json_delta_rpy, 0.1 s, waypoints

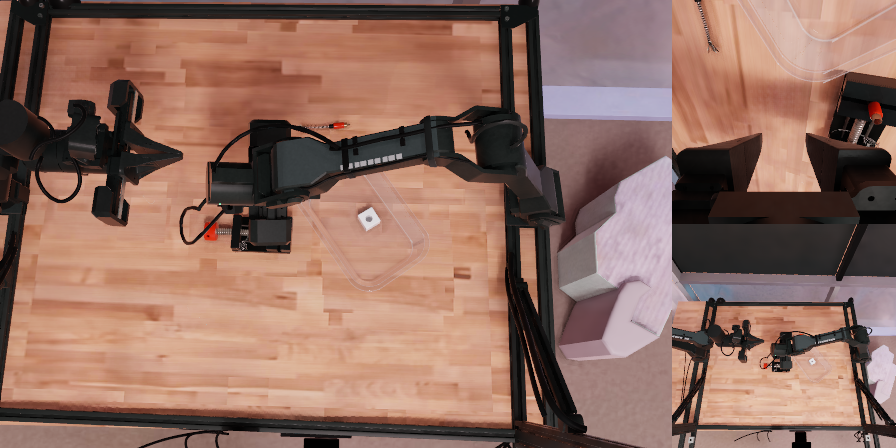R 448 -17 84, 29 -29 -91, -2 95 -31, 43. Camera 319 288 1104, 1 -23 -97, -100 -3 0

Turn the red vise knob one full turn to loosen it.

{"arm": {"position": {"x": 43.6, "y": 50.0, "z": -2.5}, "rotation": {"roll": -0.4, "pitch": -1.2, "yaw": -0.3}}}
